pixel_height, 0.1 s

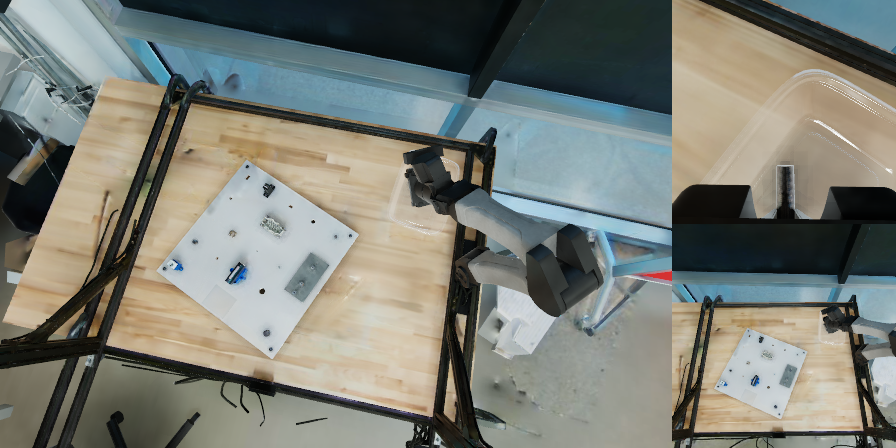R 219 929 319, -14 84 52, 97 0 26, 13. Camera 945, 0 97 25, 100 0 0

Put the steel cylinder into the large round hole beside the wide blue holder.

R416197023499501499487
